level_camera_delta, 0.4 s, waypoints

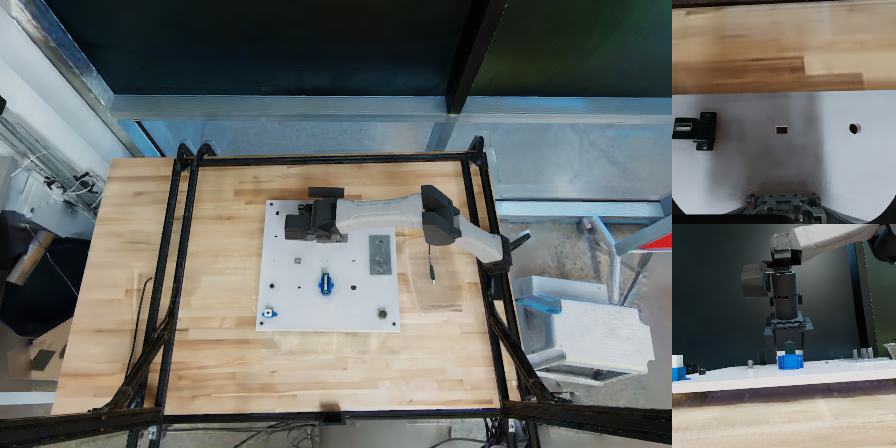R -33 1030 404, 1 84 53, 100 1 -3, 61. Camera 1078, -1 92 39, 100 1 0

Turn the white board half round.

R501484499500499500513
